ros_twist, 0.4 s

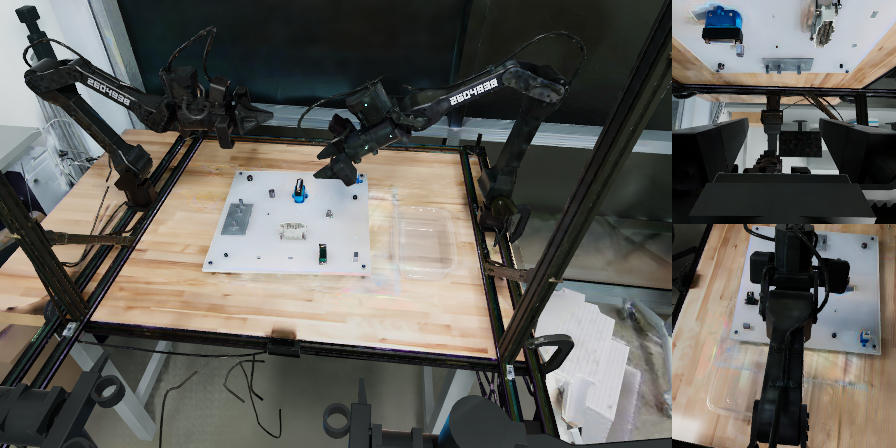R 426 38 205, 82 1 -57, -3 100 -2, 67. Camera 308 821 760, 8 -73 -68, -99 -11 0

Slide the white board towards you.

twist: {linear: {x: 0.055, y: 0.048, z: -0.076}, angular: {x: -0.01, y: 0.47, z: 0.04}}
gripper: {position: 0.060}
